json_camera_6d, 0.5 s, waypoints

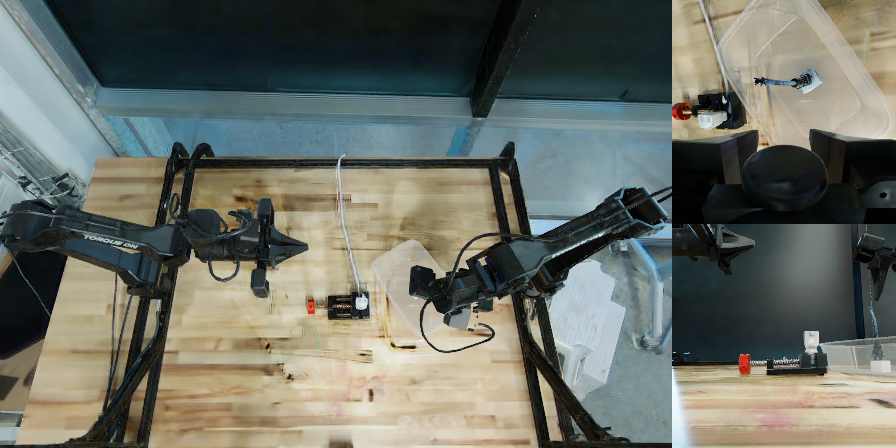R 209 151 943, -36 28 89, 92 25 30, 46. Camera 1049, 1 -44 -90
{"arm": {"position": [0.209, 0.151, 0.943], "rotation": [0.135, -0.929, 0.345, 0.921, 0.246, 0.300], "gripper": 0.046}}

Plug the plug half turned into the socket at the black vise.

{"arm": {"position": [0.210, 0.156, 0.974], "rotation": [-0.242, -0.966, -0.087, 0.958, -0.252, 0.138], "gripper": 0.046}}
